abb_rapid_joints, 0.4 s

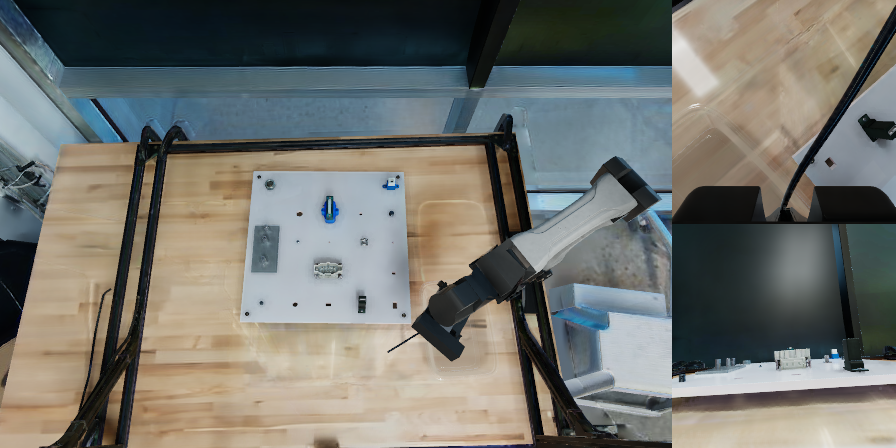R joints 30 72 53 -47 2 -21, 231 108 106, 38 18 -91, 74 -65 18, 6. Camera 430 315 1083, 0 -39 -92, -100 2 -1
MoveAbsJ [30.0,71.8,53.5,-46.8,1.9,-21.1], vmax, fine, tool0;
g_MoveTo 5.9;

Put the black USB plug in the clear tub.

MoveAbsJ [39.9,73.5,58.6,-57.6,1.2,-29.6], vmax, fine, tool0;
g_MoveTo 0.0;
